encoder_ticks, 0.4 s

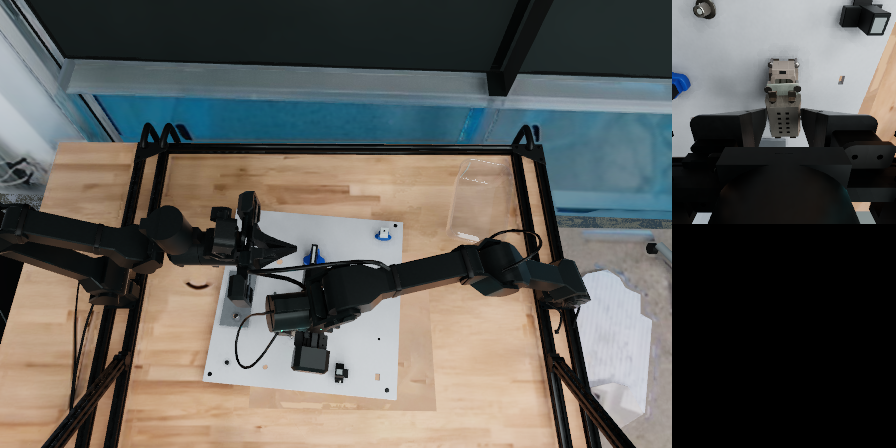R joints 12 137 130 -67 6 16, 520 92 103, 29 -5 -96, 9 100 -2, 34. Camera 465 308 1028, 0 -42 -91, -100 -1 0
2184,3609,3529,1285,2117,2228,34

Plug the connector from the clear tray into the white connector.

2188,3593,3474,1326,2131,2252,0
